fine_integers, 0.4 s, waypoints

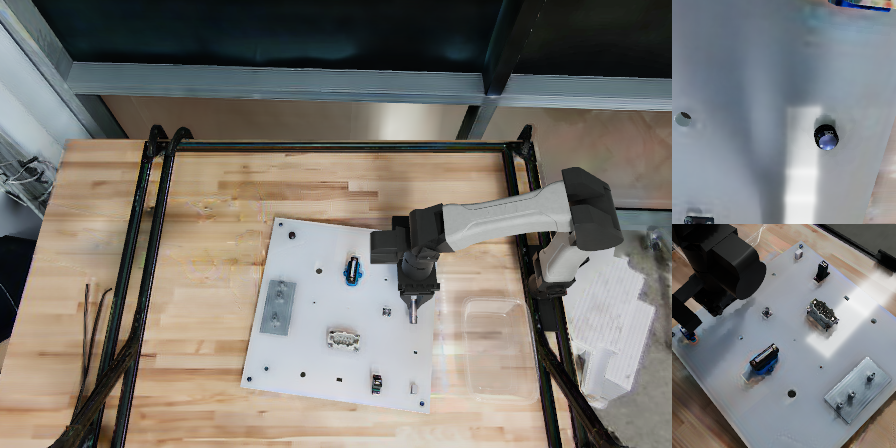R 300 62 81, -3 10 -99, -100 1 3, 13. Camera 460 315 1040, 0 -41 -91, -100 -1 0
30040,6166,8100,-21786,21953,1451,1335

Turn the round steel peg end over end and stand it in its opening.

35529,6059,11445,-26171,19144,-4880,0
